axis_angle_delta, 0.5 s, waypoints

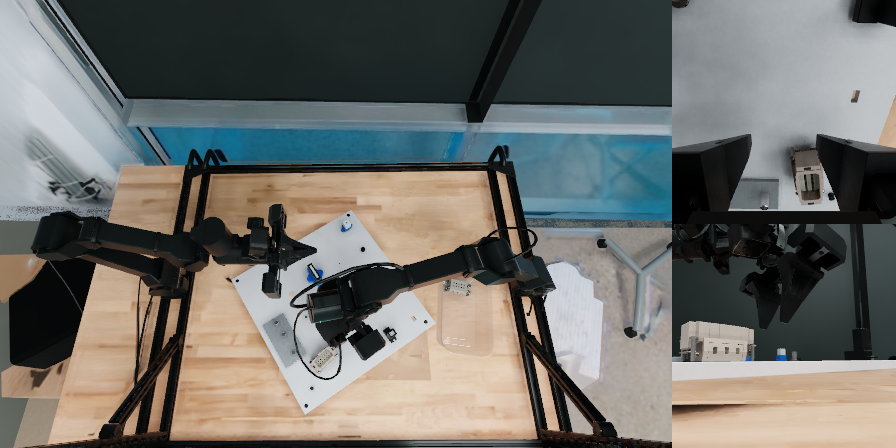R 471 123 88, 17 12 -98, -57 82 0, 50. Camera 478 300 1028, 2 -43 -90, -100 -1 -1

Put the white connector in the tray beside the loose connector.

position: 4.5 6.4 0.1; rotation: 0.53 -0.65 0.54 16.8; gripper: 4.9
